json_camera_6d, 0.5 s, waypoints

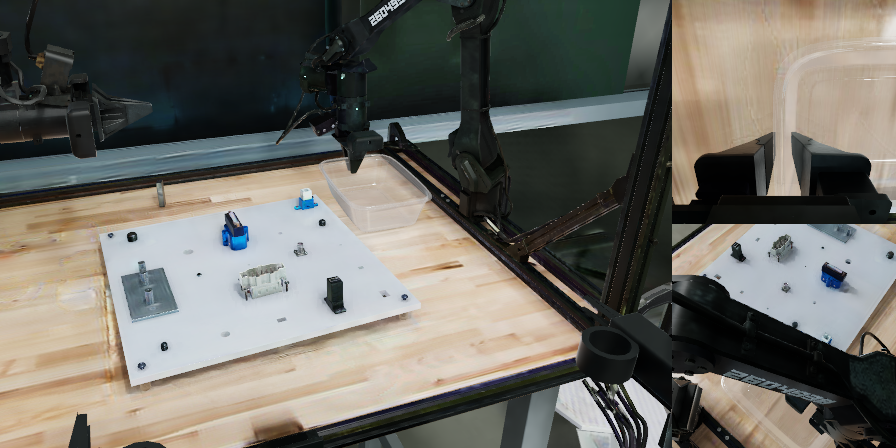R 33 -114 1238, 2 90 44, 32 42 -85, 12. Camera 522, 0 -88 -47
{"arm": {"position": [0.033, -0.114, 1.238], "rotation": [0.948, -0.154, 0.278, 0.318, 0.415, -0.852], "gripper": 0.012}}

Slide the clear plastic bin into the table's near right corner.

{"arm": {"position": [0.017, -0.159, 1.329], "rotation": [0.937, -0.172, 0.304, 0.349, 0.410, -0.843], "gripper": 0.000}}
